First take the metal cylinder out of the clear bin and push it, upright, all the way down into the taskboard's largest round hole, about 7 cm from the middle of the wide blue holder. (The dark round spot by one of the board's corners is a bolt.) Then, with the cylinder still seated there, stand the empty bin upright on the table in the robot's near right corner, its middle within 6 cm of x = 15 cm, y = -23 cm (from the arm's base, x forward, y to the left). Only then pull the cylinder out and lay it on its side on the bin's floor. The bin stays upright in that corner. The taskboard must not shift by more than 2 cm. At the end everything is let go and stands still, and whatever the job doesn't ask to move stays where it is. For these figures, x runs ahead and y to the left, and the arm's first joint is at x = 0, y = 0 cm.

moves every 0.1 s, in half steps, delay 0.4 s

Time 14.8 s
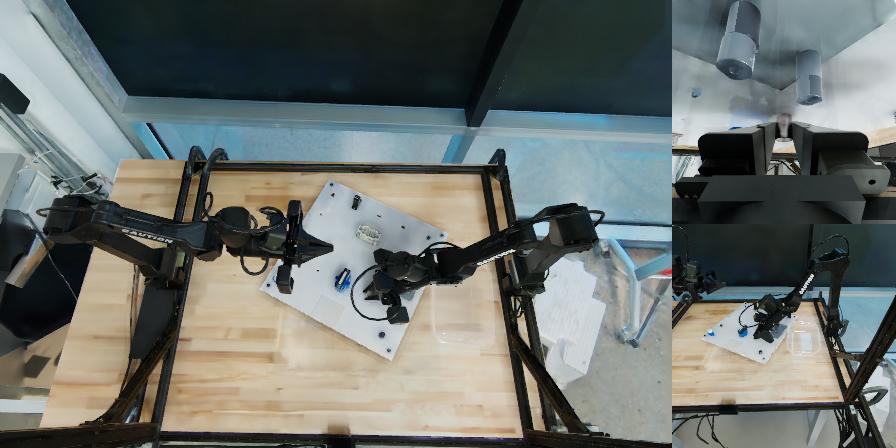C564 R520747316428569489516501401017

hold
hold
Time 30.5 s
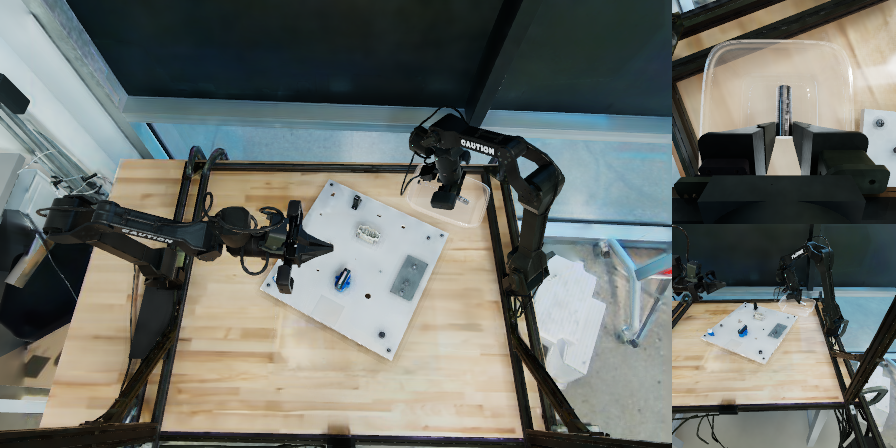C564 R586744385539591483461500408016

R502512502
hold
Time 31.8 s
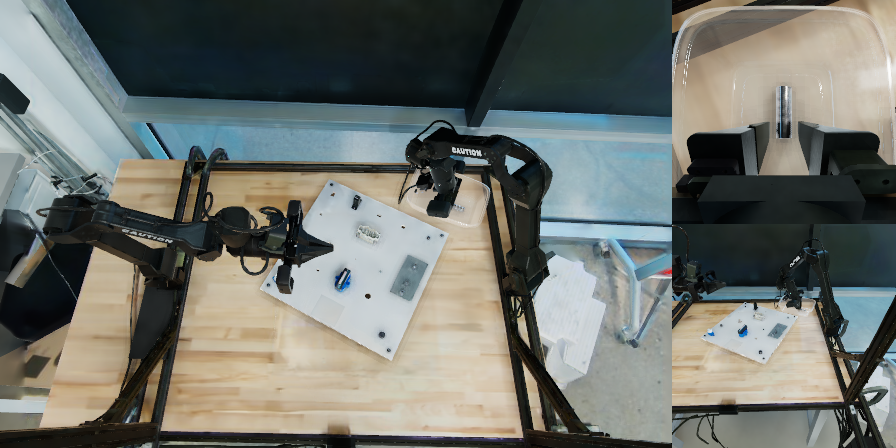C564 R587753386539590483460500408029

R500480502
R500462500500500502500
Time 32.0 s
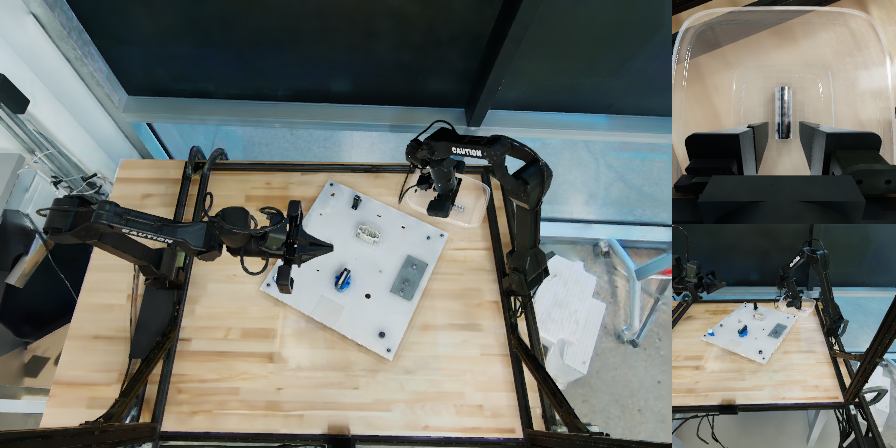C564 R587753386539591483460500408029

R498436500507500518500
R498420502513500531500
R496420502516500537500
R496426500516500535500
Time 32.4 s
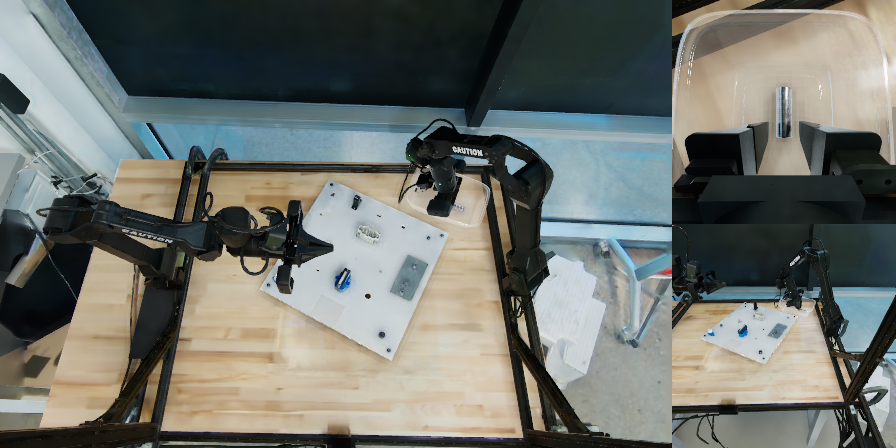C564 R587750386539591484460500408029

R498438500511500528500
R498450498509500520500
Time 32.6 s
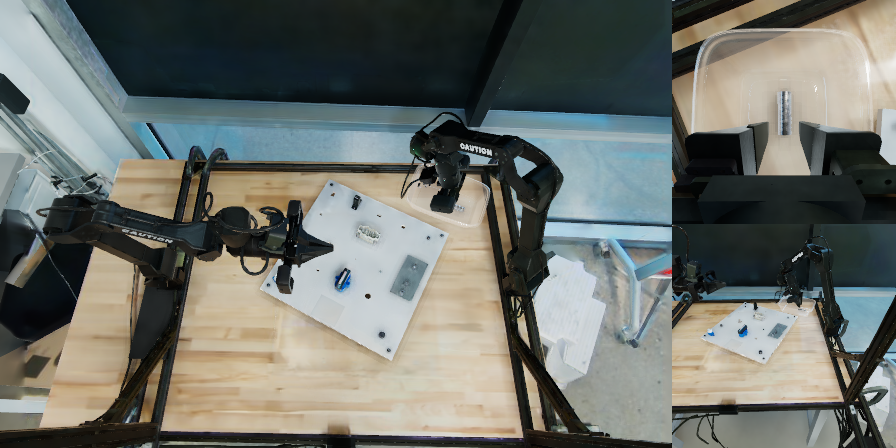C564 R587742386529595488460501408029

R498474500504500510500
R500490500
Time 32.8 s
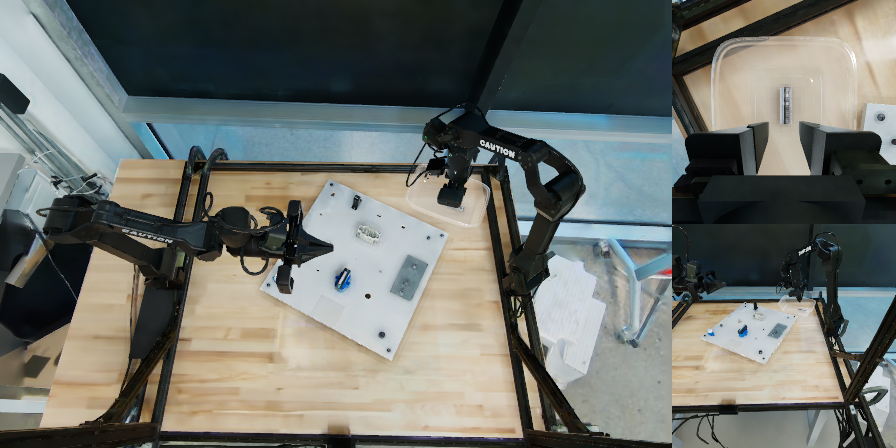C564 R586734387517598493460500408029

hold
hold
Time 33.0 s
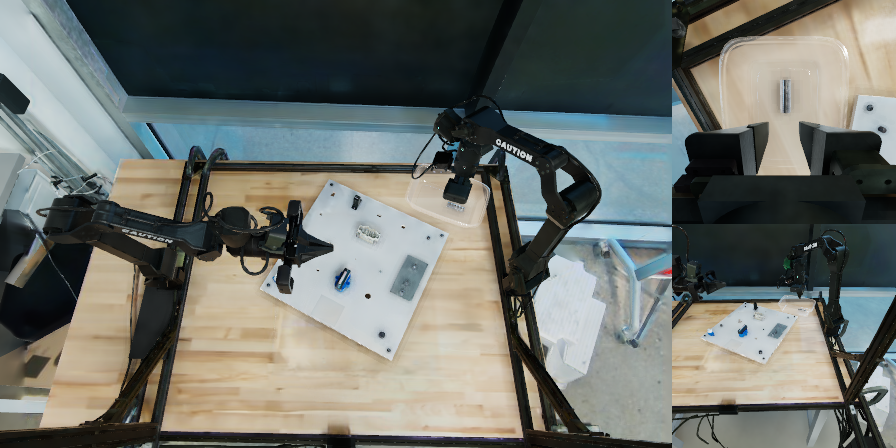C564 R586729387510599496460500408029

hold
hold
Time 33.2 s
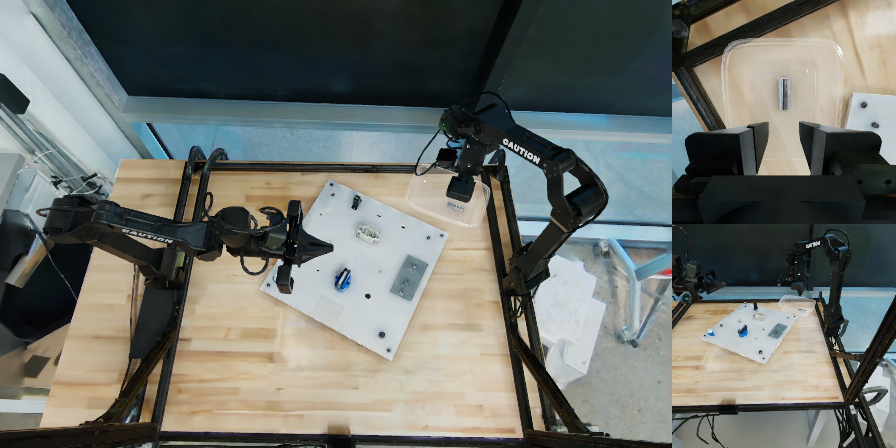C564 R586727386509600496460500408029

hold
hold
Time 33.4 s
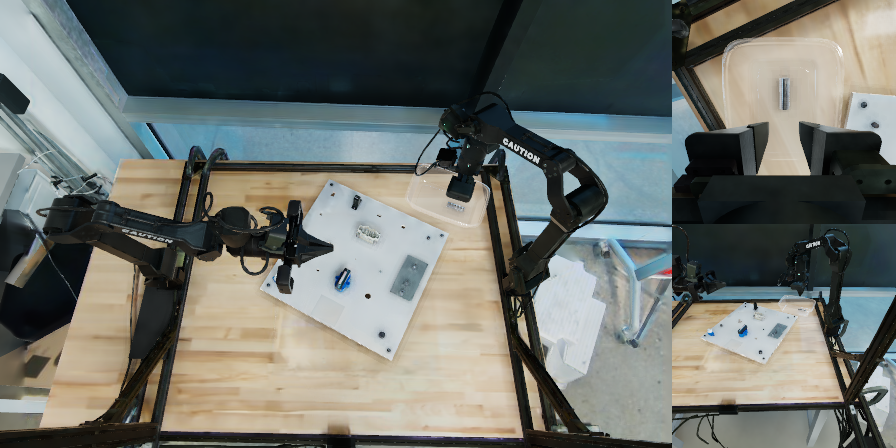C564 R586727386509600496460500408029

hold
hold
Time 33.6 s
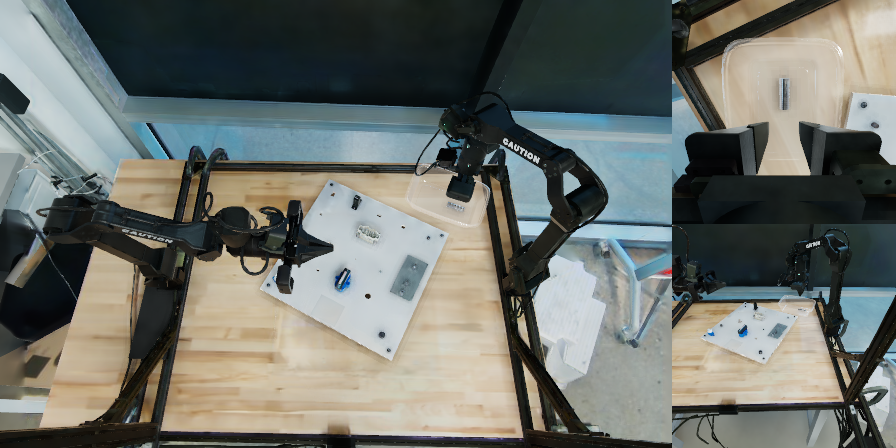C564 R586727386509600496460500408029

hold
hold
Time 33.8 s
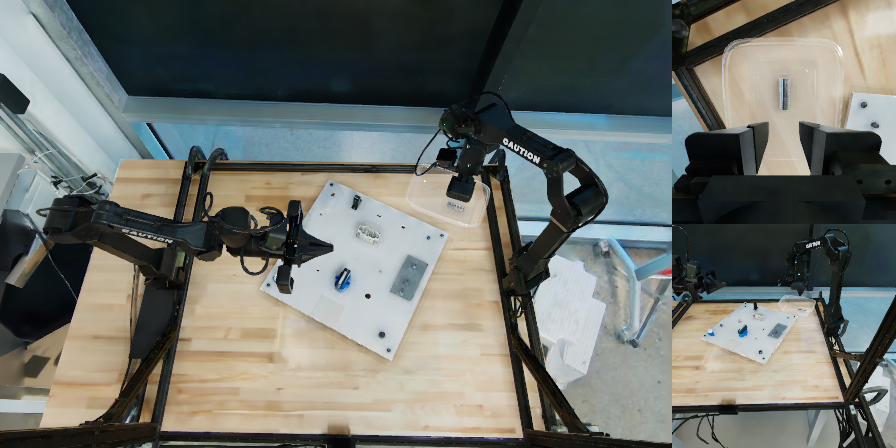C564 R586727386509600496460500408029

hold
hold
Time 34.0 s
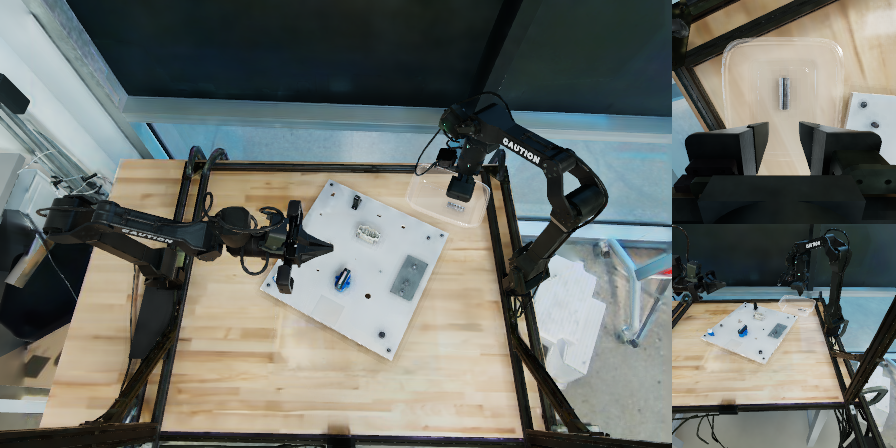C564 R586727386509600496460500408029

done
